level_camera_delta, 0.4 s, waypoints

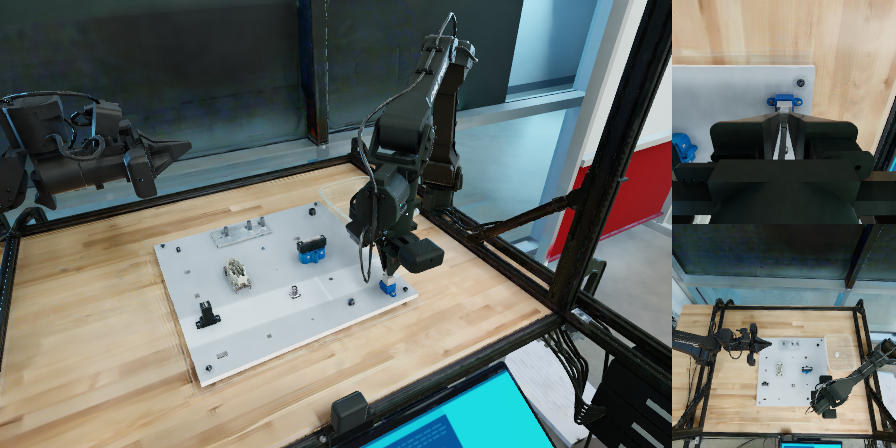R 91 457 583, -3 100 0, 49 1 -87, 8. Camera 536, 0 53 85, 100 0 0

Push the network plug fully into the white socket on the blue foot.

R500508500499500500492
